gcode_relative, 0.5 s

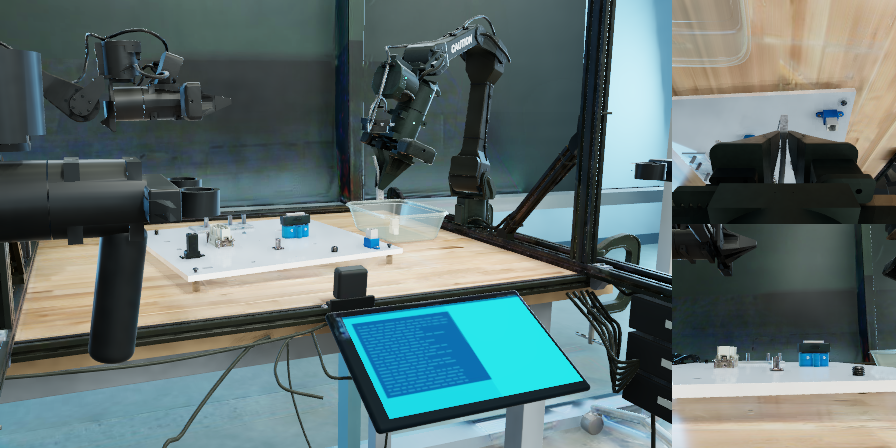R 276 103 133, 38 -5 -92, -3 100 -7, 8. Camera 802 1146 266, -38 -91 -18, -92 38 1

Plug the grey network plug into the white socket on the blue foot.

G91 G1 X28.4 Y40.5 Z-14.5 A-0.8 B0.3 C3.3 S0.0
